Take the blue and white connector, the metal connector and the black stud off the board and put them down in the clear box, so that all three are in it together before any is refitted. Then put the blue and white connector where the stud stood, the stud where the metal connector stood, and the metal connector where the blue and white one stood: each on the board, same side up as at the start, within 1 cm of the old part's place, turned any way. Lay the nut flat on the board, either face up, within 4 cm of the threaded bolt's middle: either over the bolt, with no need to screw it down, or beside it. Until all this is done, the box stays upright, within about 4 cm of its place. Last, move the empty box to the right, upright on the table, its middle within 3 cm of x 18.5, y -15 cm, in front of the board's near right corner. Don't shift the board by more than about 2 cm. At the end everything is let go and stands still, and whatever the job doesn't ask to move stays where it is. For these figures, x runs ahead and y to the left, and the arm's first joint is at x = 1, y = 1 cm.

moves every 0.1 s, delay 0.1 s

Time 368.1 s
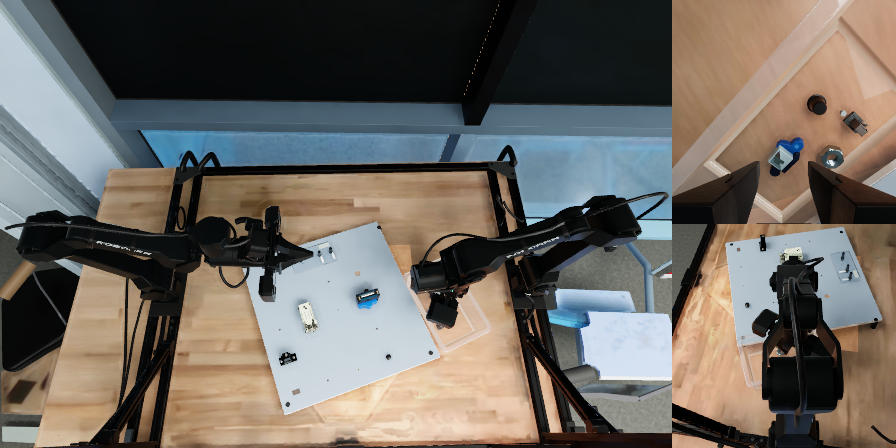C564 R563751328501600501459502409035

R493500508500520501500
R492501509500520500500
R492502509500521500500
R492501510500521501500
R494502509500519500500
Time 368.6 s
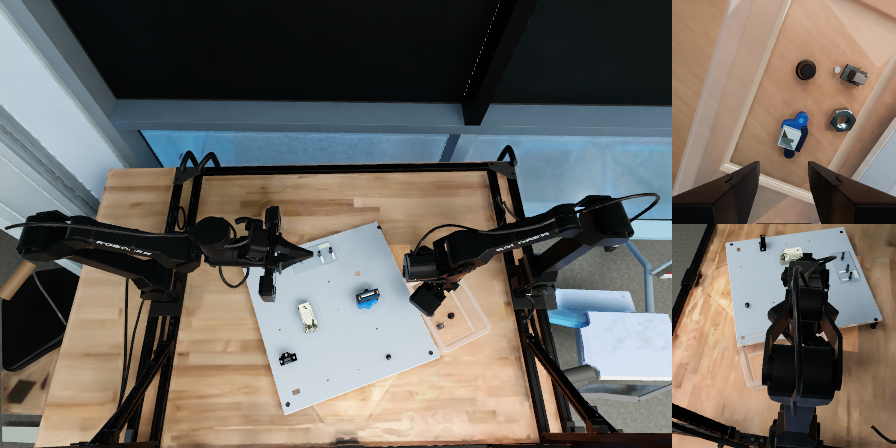C564 R560752332501600502430502429035

R494501508500516500500
R496501506500513500500
R497501503500507501500
R497501503500507501500
R497501504500509500500
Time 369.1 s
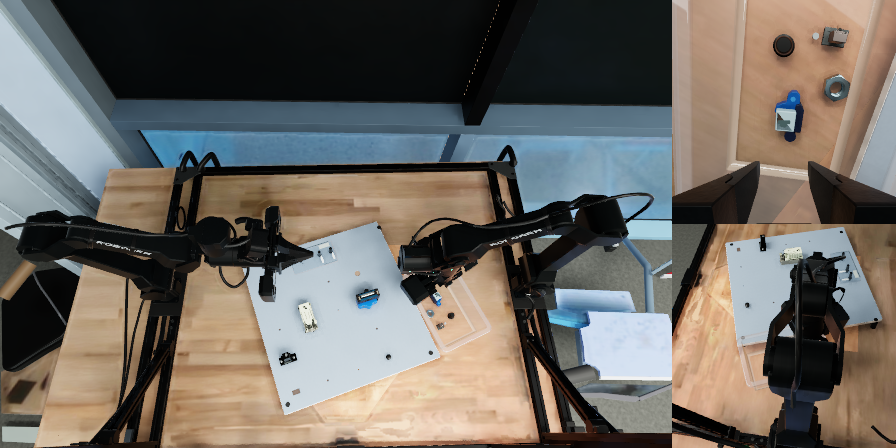C564 R558752335500600502416501446035

R496501505500510500500
R496501504500510500500
R498501503500506500500
R498500501
hold
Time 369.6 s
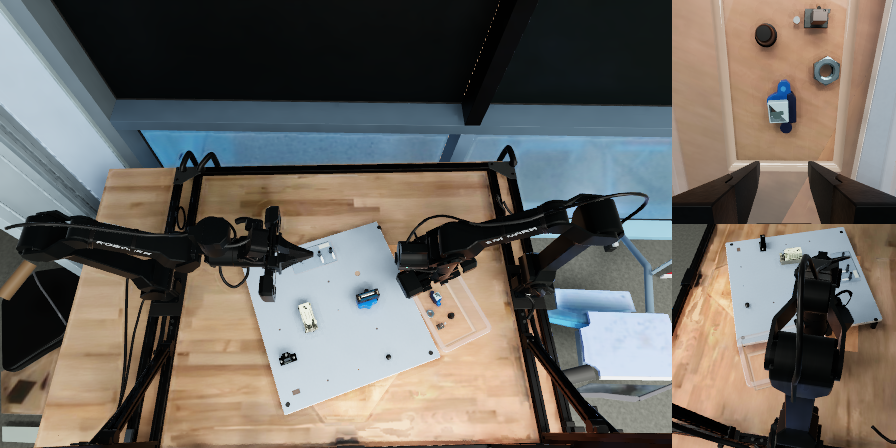C564 R557753337501600502409502459035

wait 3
R504500493
R508501486
R511506481
R512511481
R508515488
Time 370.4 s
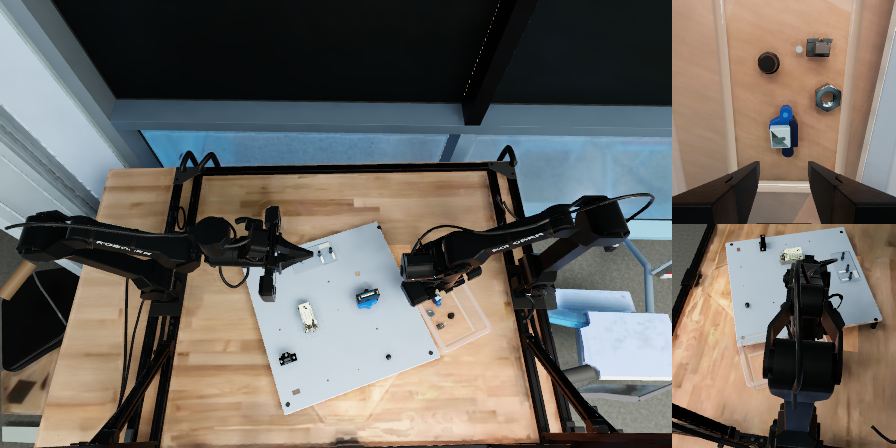C564 R560754331501600502409502458035

R503516496
R500512500
R501508500
R501504500499499500474
R500502500499499500474
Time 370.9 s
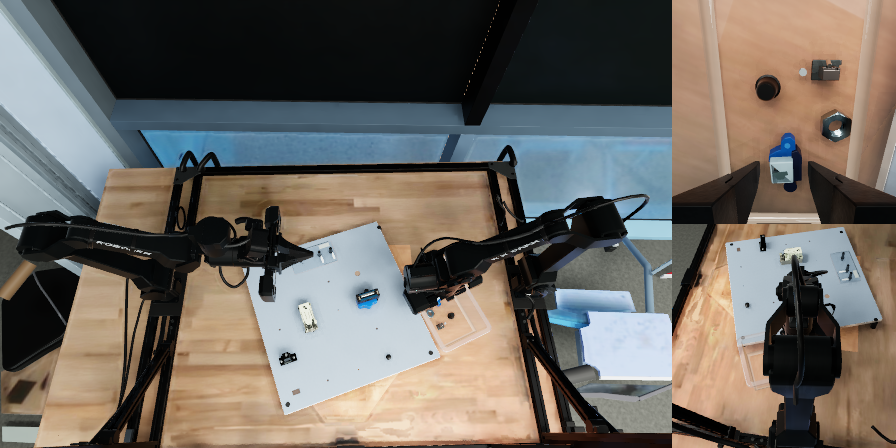C564 R561760329500600502409501458030

R500500500500500500484
R501500499500500500488
R500500500500500500488
R500500500500500500488
R500494500
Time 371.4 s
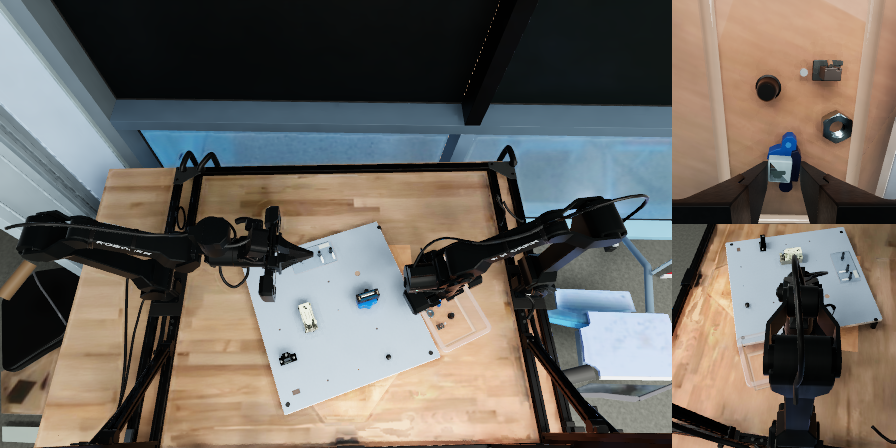C564 R561760329500600502409501458022

R500489500
R499479500
R501472499
R500468499
R500467500
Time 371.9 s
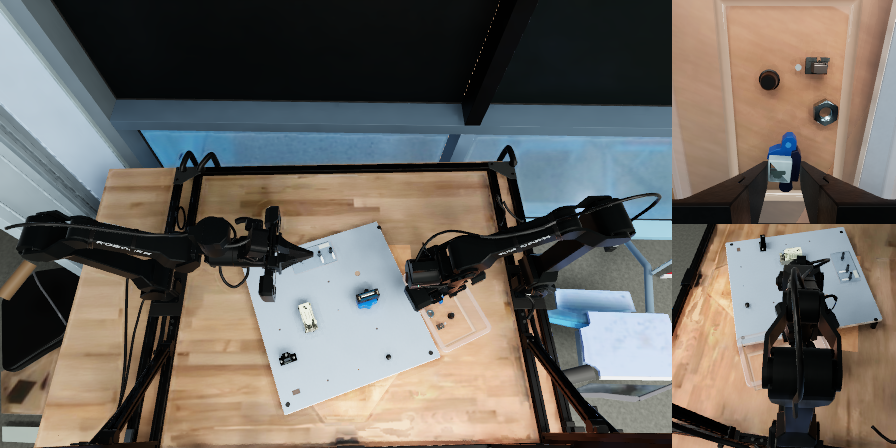C564 R561751329500600502409501458022

R499480500
R500493500
hold
hold
hold
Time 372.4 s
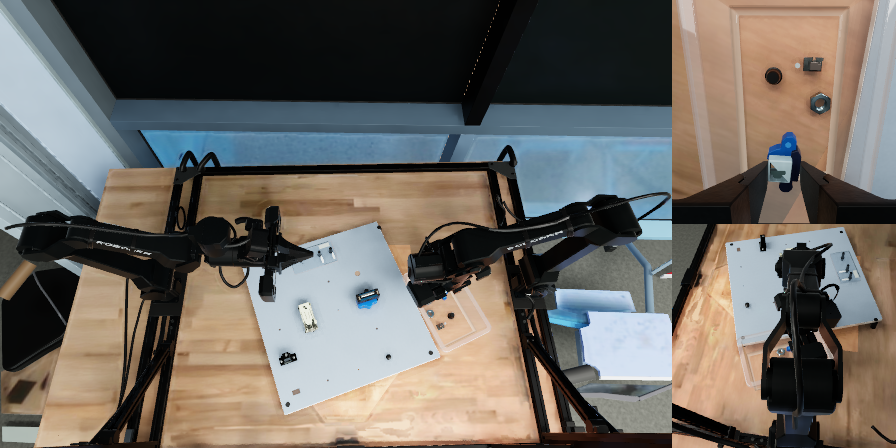C564 R561745329500600502409501458022

hold
R496495504500493500490
R492490508500486500490
R484492516501481500490
R478496521501482500490
R474498523500482500490
R475499523500482500490
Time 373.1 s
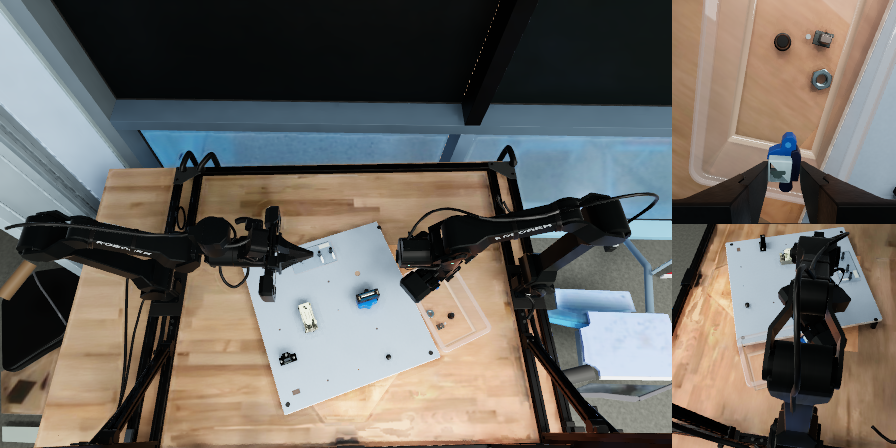C564 R554742336500600502423501437022

R475500523500482499490
R475500523501482499490
R474499523501482500490
R475500524500482500490
R475500524500482500490
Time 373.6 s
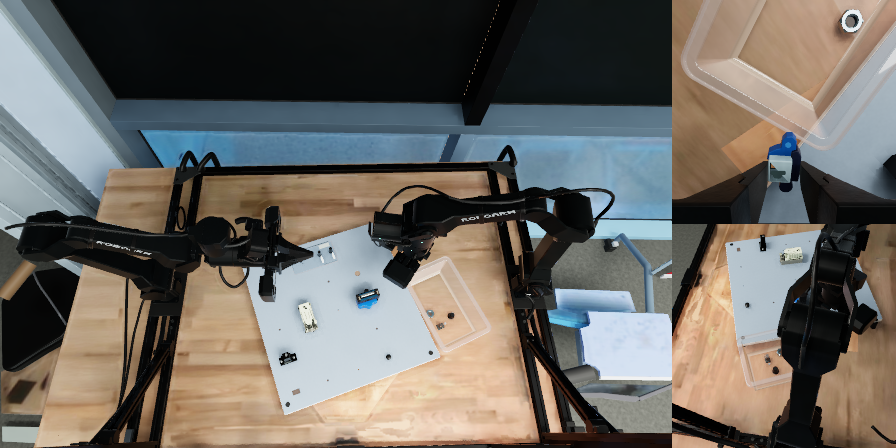C564 R543742346501600501443502418022

R475499523500482500490
R475501523500482500490
R475503523500482500490
R476506522500482500490
R479507519500484500490
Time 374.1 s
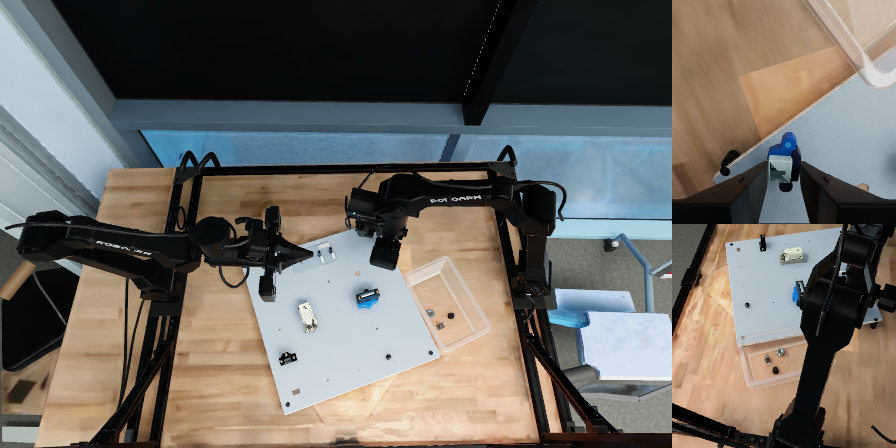C564 R529743359501600501475501403022

R485506513500489500490
R490509508500494500490
R493511506500496500490
R494512506500497500490
R494509505
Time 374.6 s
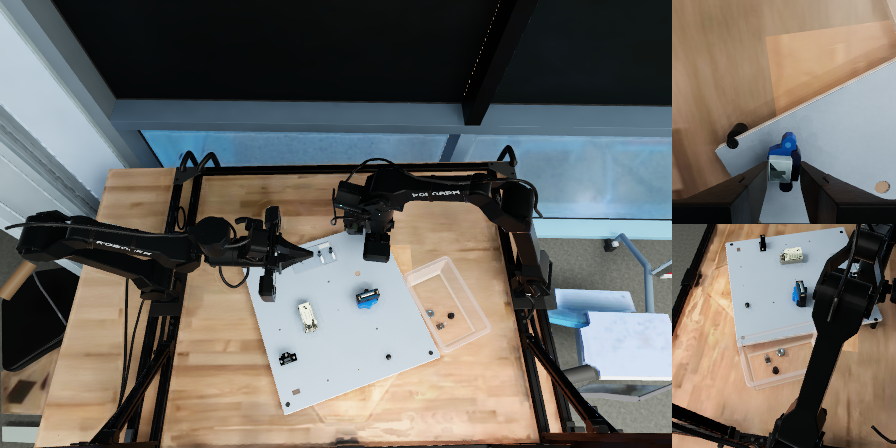C564 R524748365501600501490501401022

R496507503500499500490
R498506501
R499506501
R500506500
R500507500
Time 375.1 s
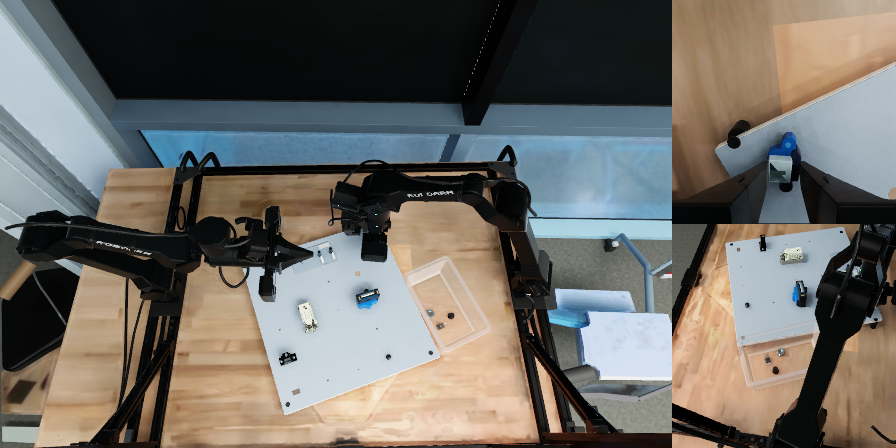C564 R522751366501600501491501400022

R499507500
R500504500
hold
hold
hold
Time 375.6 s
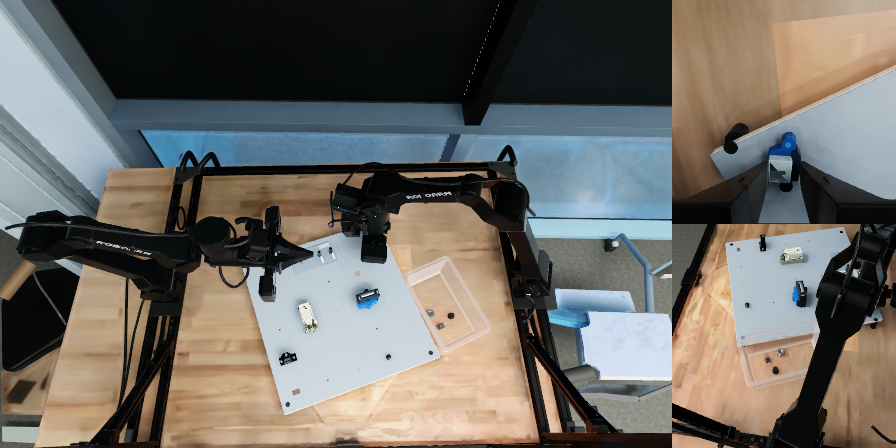C564 R522753366501600501491501400022

hold
R500500500500500500514
R500500500500500500510
R500500499500500500507
hold
hold
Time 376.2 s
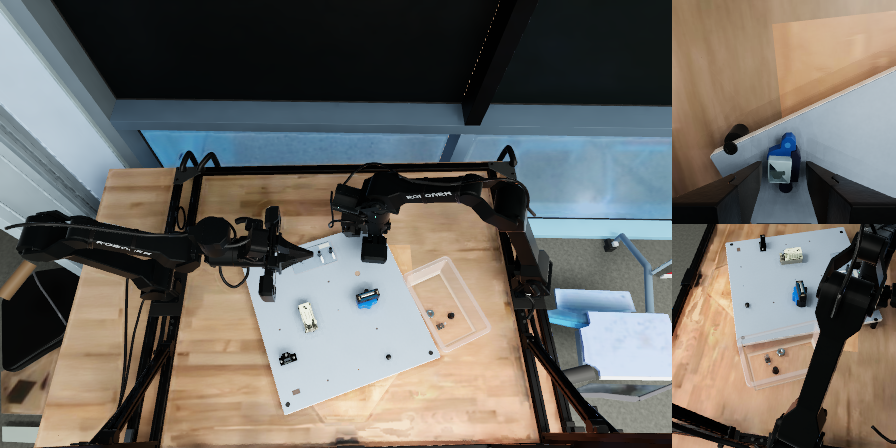C564 R522753366501600501491501400031

hold
R500492500
R500485499
R507481494500497500500
R513482487500494500500
R520488482500493499494
R522492478500492500494
